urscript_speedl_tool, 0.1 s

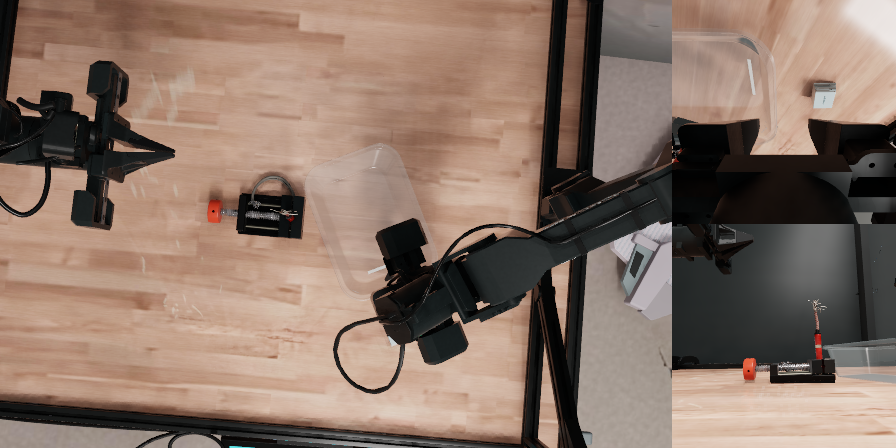R 86 968 -29, -37 92 -14, 36 1 -93, 50. Camera 1054, 0 100 8, 100 0 0

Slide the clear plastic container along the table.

speedl(in_tool([0.018, -0.035, 0.017, 0.04, -0.04, 0.00]), a=5)
rq_move(90)
